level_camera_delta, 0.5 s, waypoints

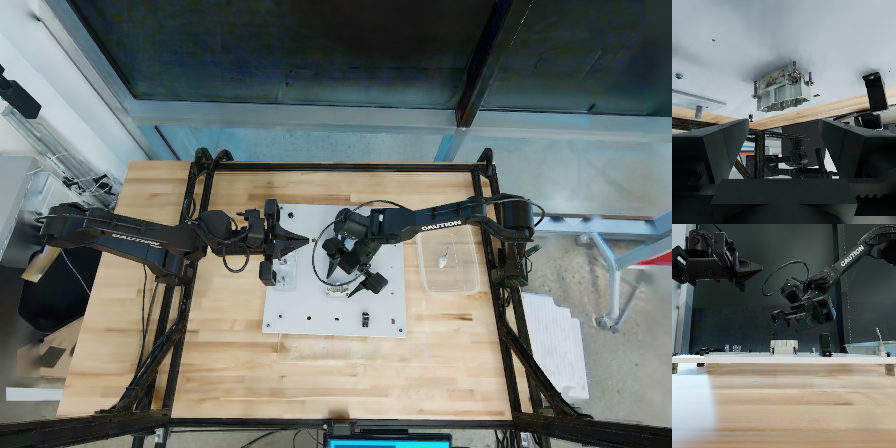R 14 932 253, -50 66 -56, 73 -2 -68, 71. Camera 1017, 0 91 42, 100 0 0

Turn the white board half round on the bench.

R501500497500546498491
